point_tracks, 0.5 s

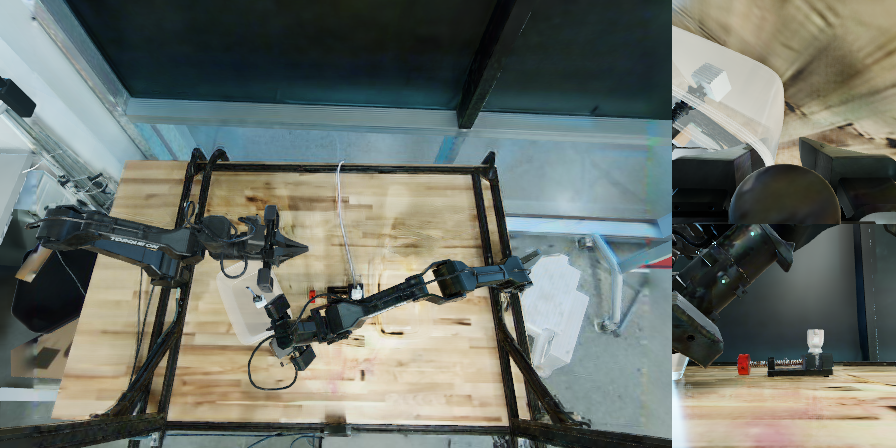R -163 284 967, -73 25 64, 43 89 14, 27. Camera 1036, 1 -41 -91
0: (304.3, 330.3, 0.890)
1: (269.0, 325.9, 0.963)
2: (277.1, 341.2, 0.970)

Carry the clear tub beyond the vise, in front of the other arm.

0: (304.3, 330.3, 0.885)
1: (267.7, 325.2, 0.955)
2: (276.2, 341.8, 0.962)
